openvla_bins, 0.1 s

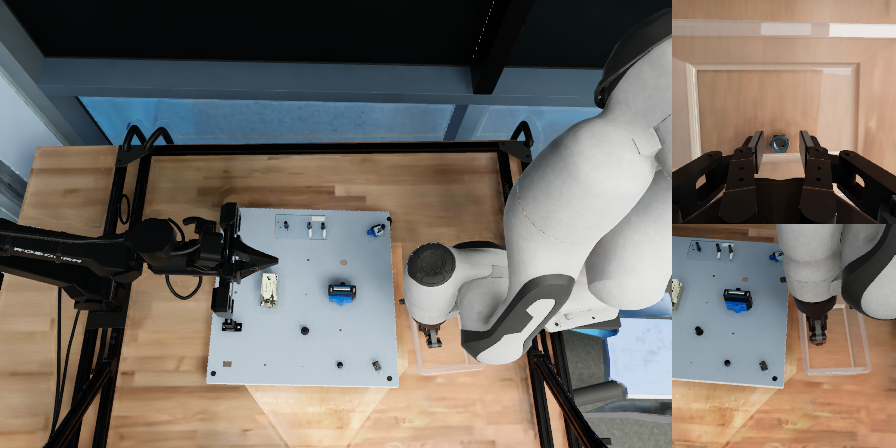R 189 203 1043, 15 44 89, 9 89 -45, 33. Camera 1080, 1 -39 -92

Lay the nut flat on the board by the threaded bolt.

128 129 130 128 128 128 98
